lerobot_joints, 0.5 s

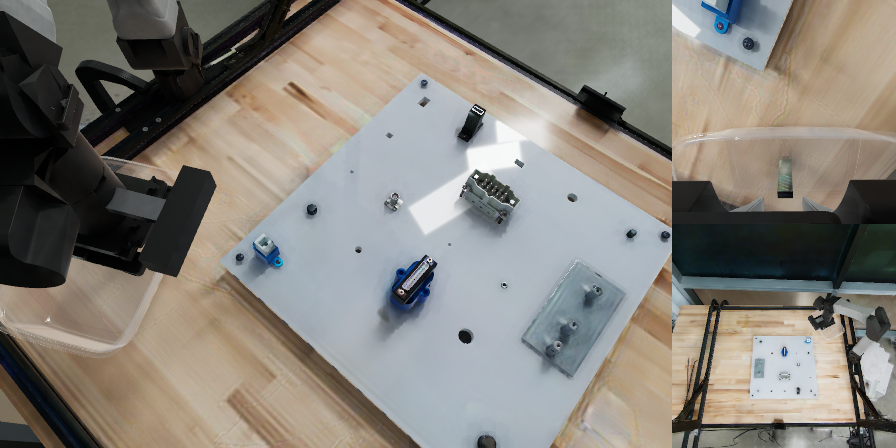R joints -47 94 66 -64 0 -74, 149 -220 70, -2 2 -100, 45 -89 -2, 38. Camera 487 -211 534, -30 33 -89, 74 67 0
{"j1.pos": -46.7, "j2.pos": 93.8, "j3.pos": 66.1, "j4.pos": -63.9, "j5.pos": 0.0, "j6.pos": -73.5, "grip.pos": 51}

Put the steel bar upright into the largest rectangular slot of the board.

{"j1.pos": -46.5, "j2.pos": 94.5, "j3.pos": 63.6, "j4.pos": -60.0, "j5.pos": -0.3, "j6.pos": -73.7, "grip.pos": 51}
